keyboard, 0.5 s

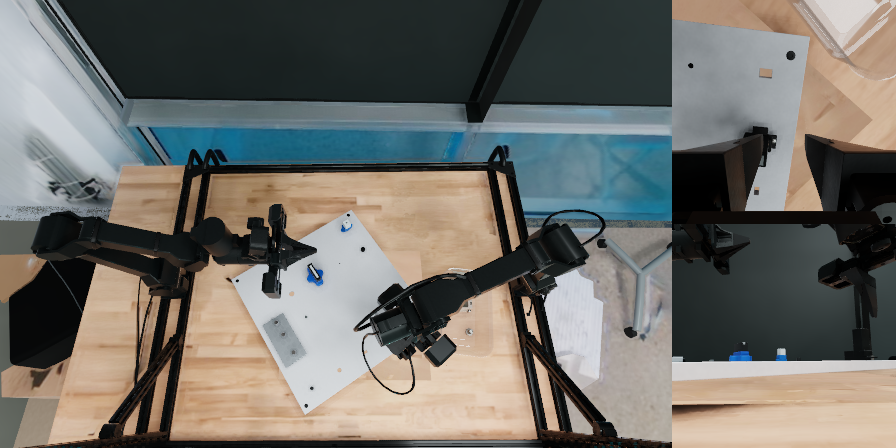R 161 927 167, 1 100 -1, 63 -1 -77, 32. Camera 1028, -1 90 43, 100 1 0

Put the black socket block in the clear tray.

> a20 f4 s1 e3
